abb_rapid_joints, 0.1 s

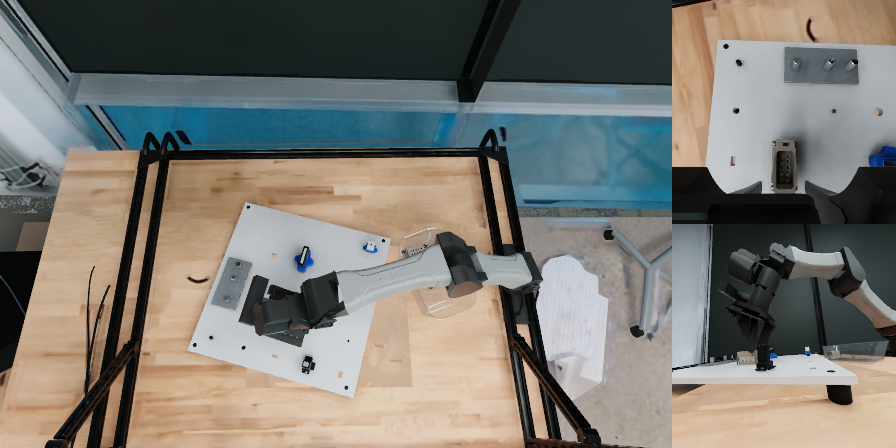R joints 14 140 132 -58 14 25, 527 107 72, 44 -14 -89, -25 -97 2, 51. Camera 447 301 1057, -1 -40 -92, -100 1 1
MoveAbsJ [14.0,140.2,131.9,-57.6,14.0,25.2], vmax, fine, tool0;
g_MoveTo 51.0;

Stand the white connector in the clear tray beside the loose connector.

MoveAbsJ [13.0,141.9,132.8,-54.4,13.7,24.3], vmax, fine, tool0;
g_MoveTo 51.2;
